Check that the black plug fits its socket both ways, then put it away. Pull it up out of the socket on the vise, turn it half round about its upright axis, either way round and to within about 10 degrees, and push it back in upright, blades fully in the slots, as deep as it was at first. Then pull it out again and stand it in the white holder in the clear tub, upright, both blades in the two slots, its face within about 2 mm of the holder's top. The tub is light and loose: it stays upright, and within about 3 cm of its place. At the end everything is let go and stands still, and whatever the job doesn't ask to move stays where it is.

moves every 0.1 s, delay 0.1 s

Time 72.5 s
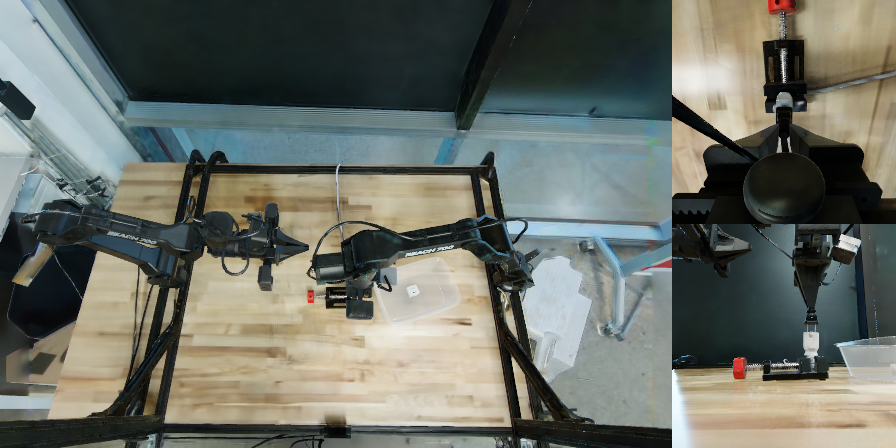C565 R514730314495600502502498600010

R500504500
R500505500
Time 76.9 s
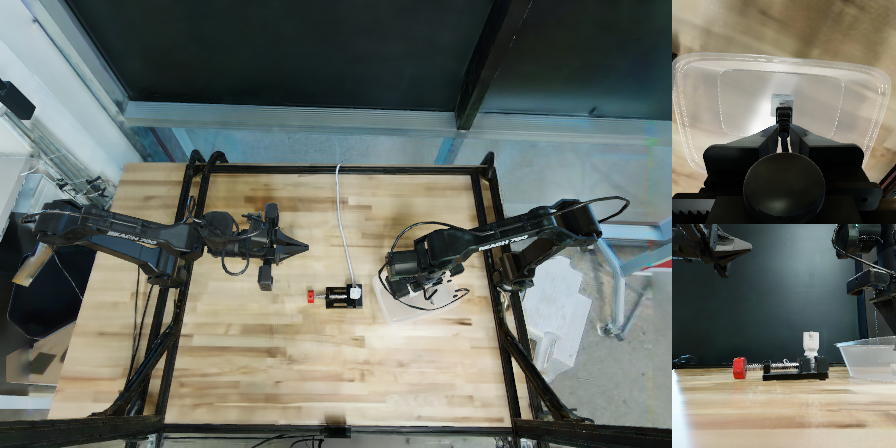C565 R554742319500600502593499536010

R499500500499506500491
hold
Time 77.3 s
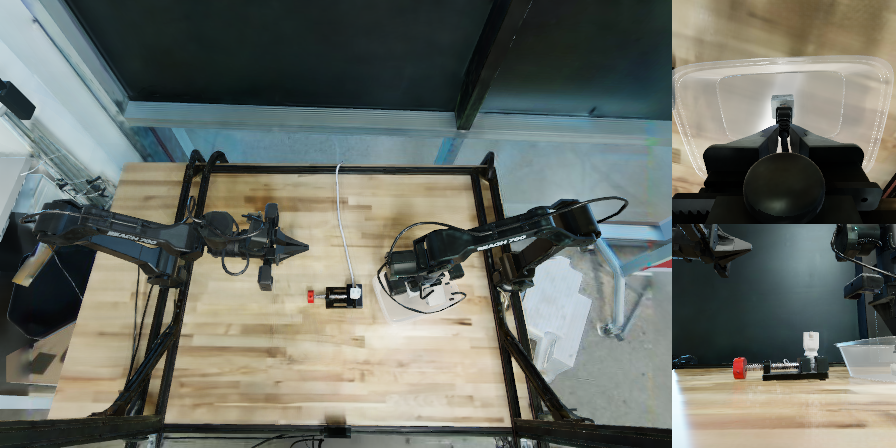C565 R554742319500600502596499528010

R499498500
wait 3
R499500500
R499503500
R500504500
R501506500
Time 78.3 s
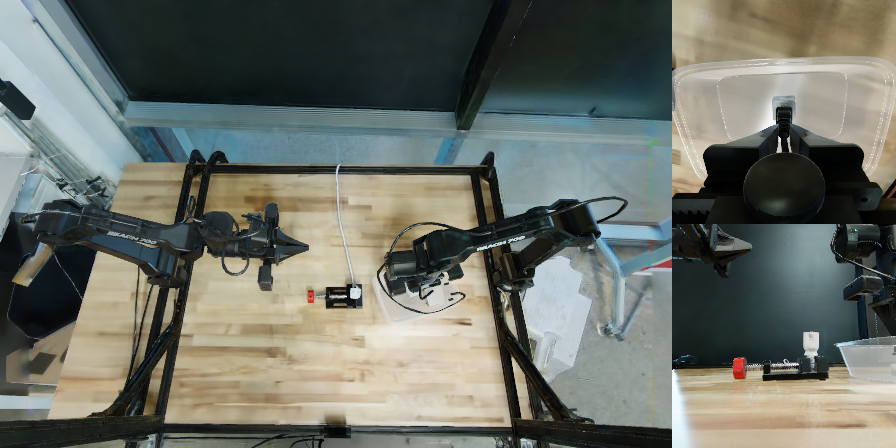C565 R554744319500600501596500528010

R500505500
R500506500
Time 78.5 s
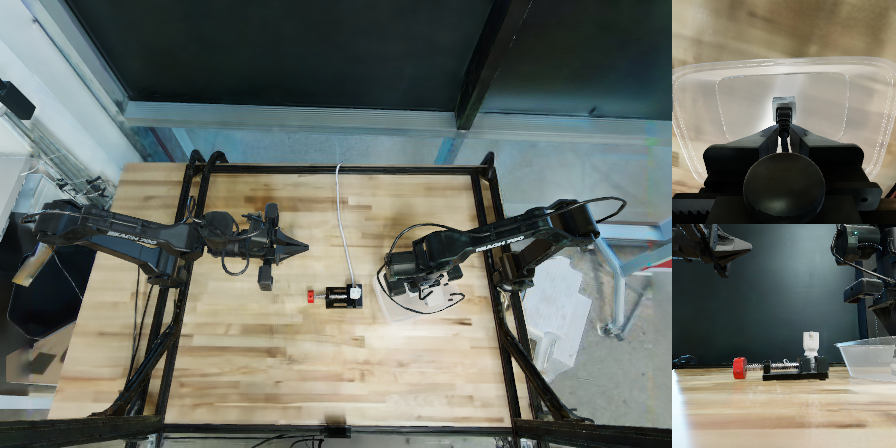C565 R554745319500600501596500528010

R501506500
R501505500
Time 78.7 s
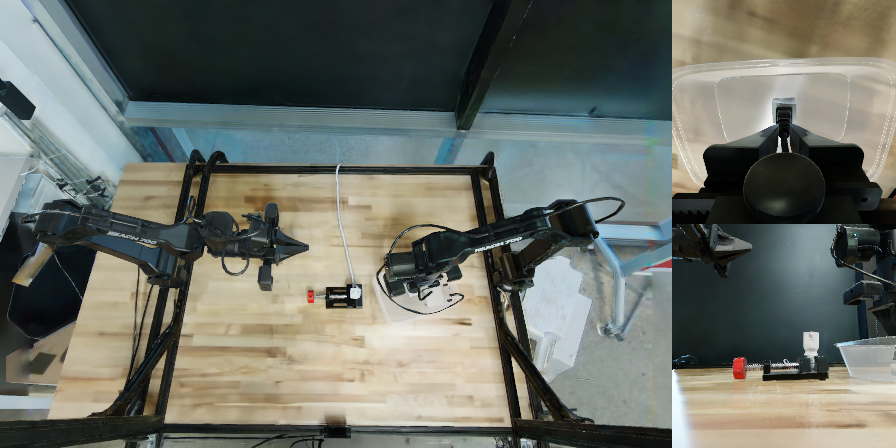C565 R554746319500600501596500528010

R500506500
R501504500
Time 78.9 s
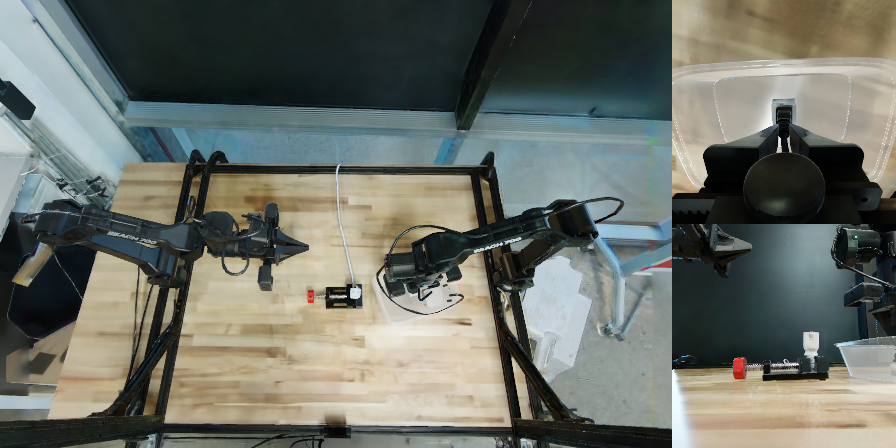C565 R554747319500600501596500528010

R501502500
hold
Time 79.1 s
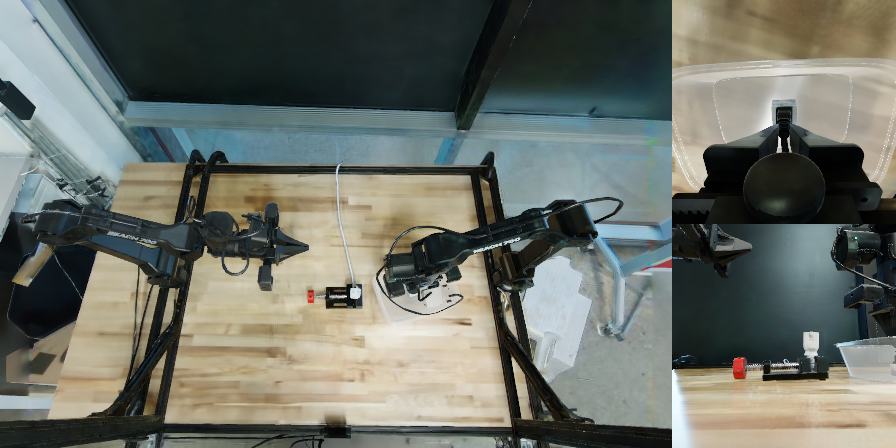C565 R554747319500600501596500528010

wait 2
R501501500500500500527
R500501500500500500527
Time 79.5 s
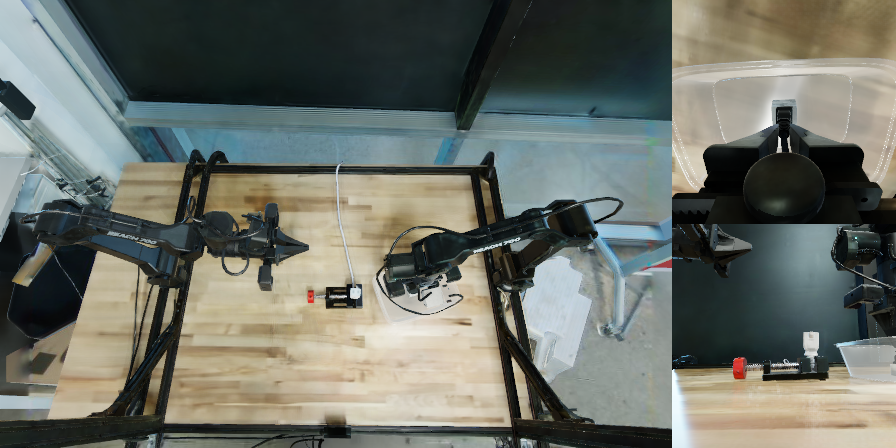C565 R554747319500600501596500528012

R500501500500500500521
hold
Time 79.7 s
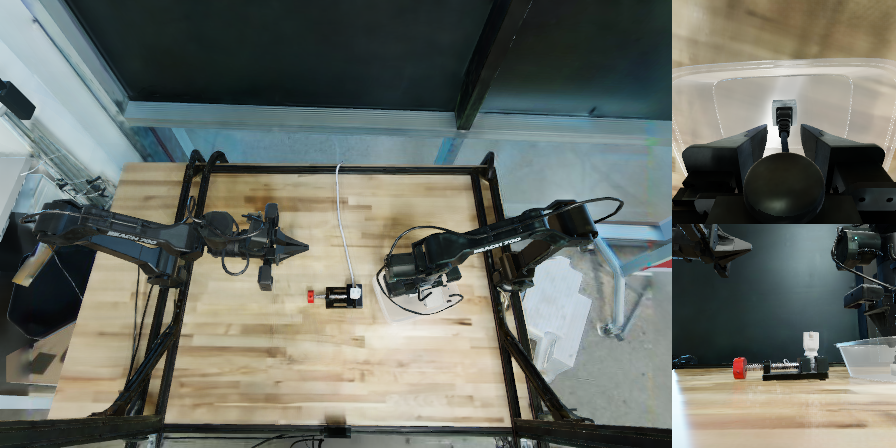C565 R554747319499600501596500528033

hold
hold
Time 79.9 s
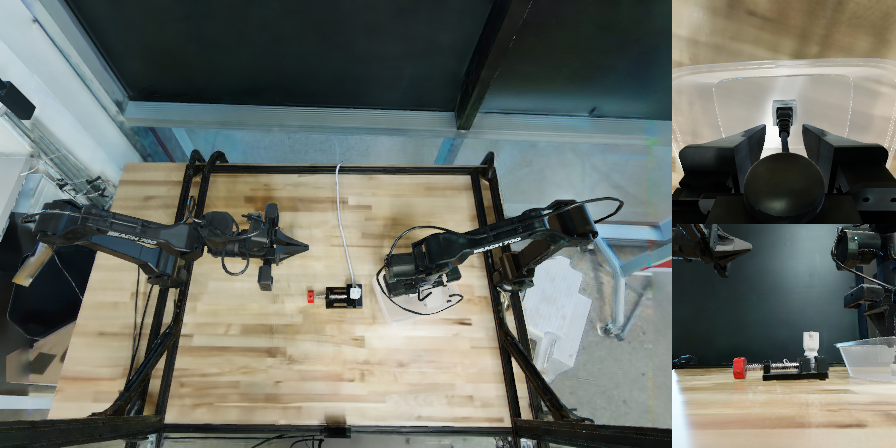C565 R554747319499600501596500528035

hold
R501490500500500500513
R501480500500500499513
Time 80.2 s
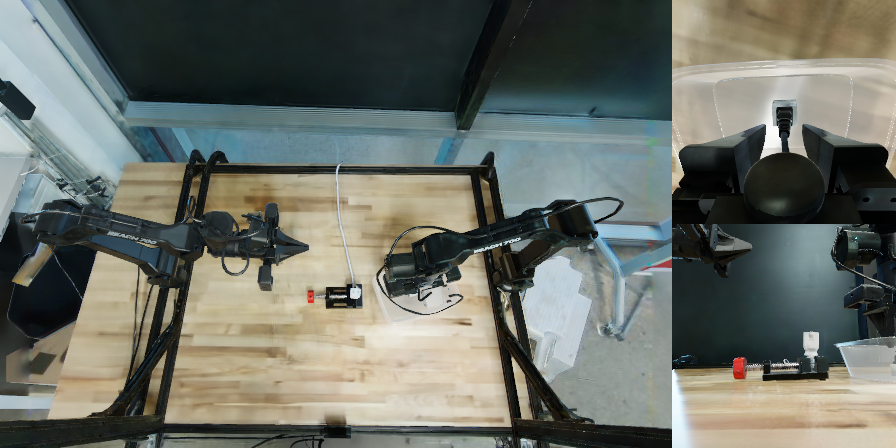C565 R554747319499600501596500528038

R499464500500500500520
R499454500500500501514
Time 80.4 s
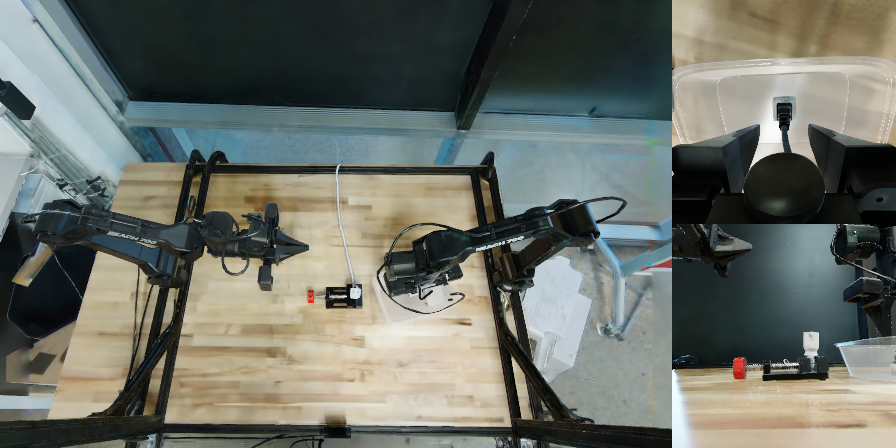C565 R554742319500600501596500528049

R499449500500500501518
R500449500500500500511
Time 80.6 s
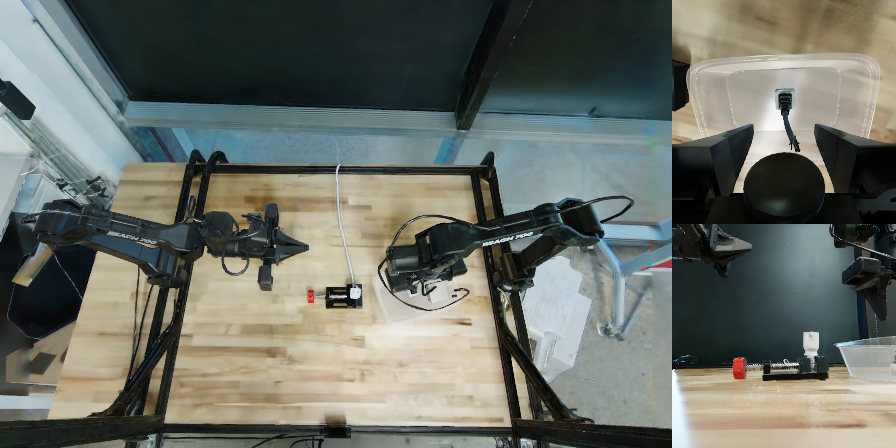C565 R554733319500600501596500528061

R500469500500500500507
R499488500
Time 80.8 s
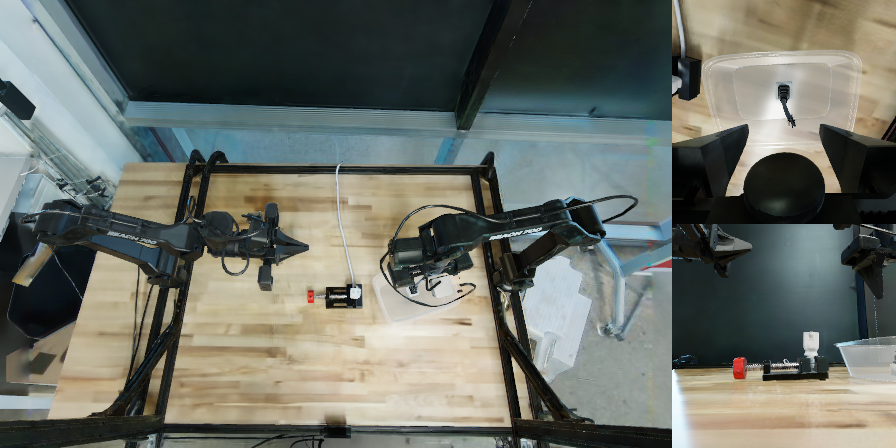C565 R554724319501600501596499528069

hold
hold
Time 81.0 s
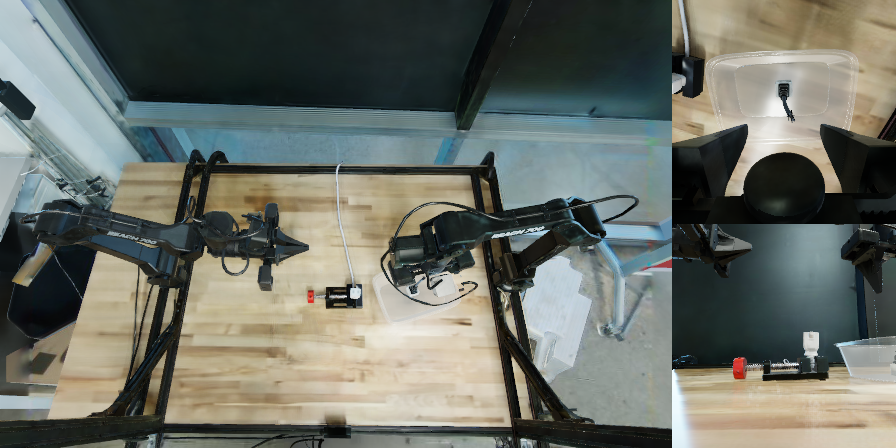C565 R554723319501600501596499528070

hold
hold
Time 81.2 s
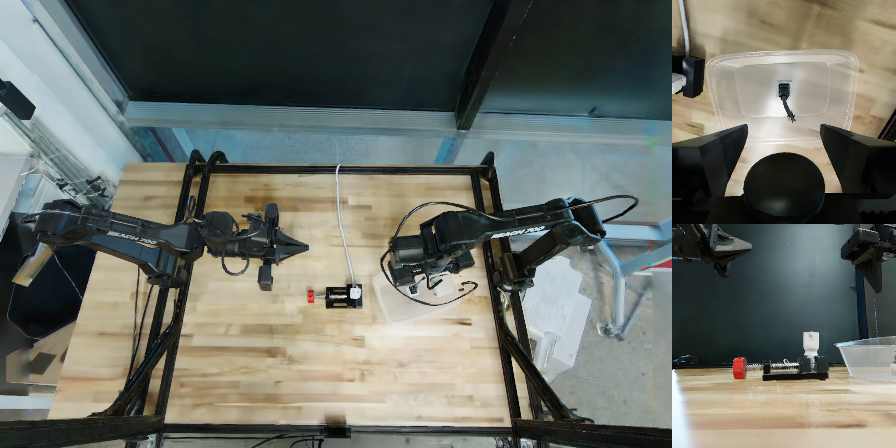C565 R554723319500600501596499528070

hold
hold
